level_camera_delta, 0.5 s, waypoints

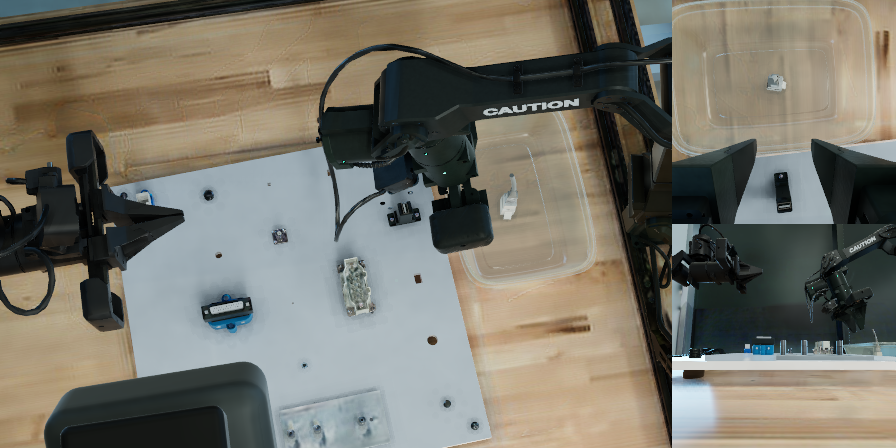R 148 1157 393, 32 95 -3, 10 -7 -99, 44. Camera 1271, 0 96 29, 100 0 0

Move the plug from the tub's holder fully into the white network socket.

R515503511508511494499
